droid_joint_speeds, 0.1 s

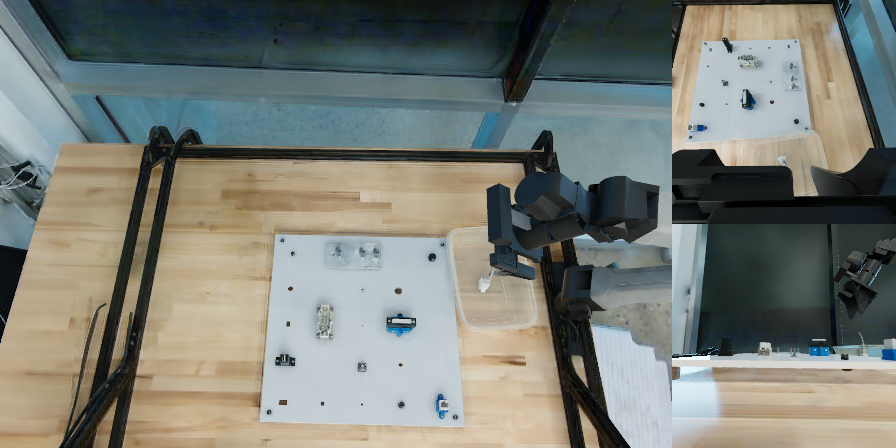R joints -17 53 58 -63 -6 -12, 187 -50 181, 54 -6 -84, -7 -100 3, 73. Camera 484 285 1009, 0 -42 -91, -100 -2 1

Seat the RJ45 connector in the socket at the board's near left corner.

[-0.15, -0.12, -0.11, -0.03, -0.06, -0.13, 0.01]
